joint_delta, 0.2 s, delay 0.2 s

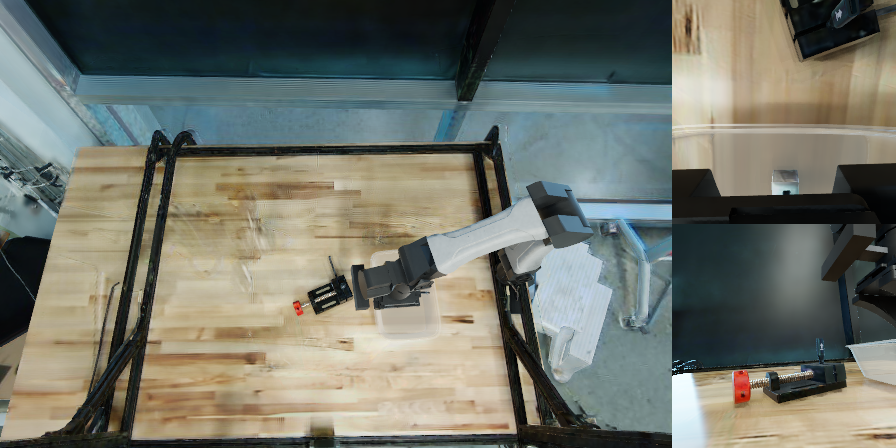R joints 13 96 65 -52 1 7, 265 65 58, 12 1 -99, 10 -100 0, 28. Camera 431 307 1043, 0 -40 -92, -100 1 0

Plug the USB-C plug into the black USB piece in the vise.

R500503464527503499502
